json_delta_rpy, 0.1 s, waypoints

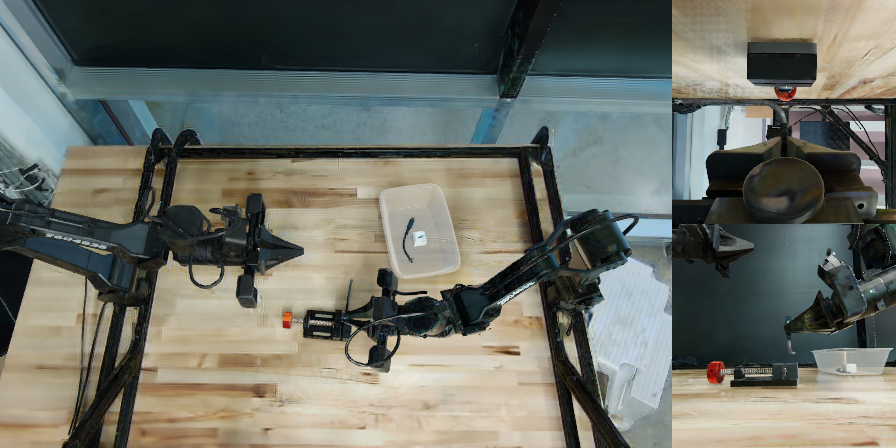R 454 69 91, 93 -12 -35, 12 99 -1, 6. Camera 455 317 1042, 2 -43 -90, -100 -2 -2

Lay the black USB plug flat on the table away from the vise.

{"arm": {"position": {"x": -18.5, "y": 4.0, "z": 3.2}, "rotation": {"roll": 1.3, "pitch": 11.5, "yaw": 0.5}, "grip": 0.00}}
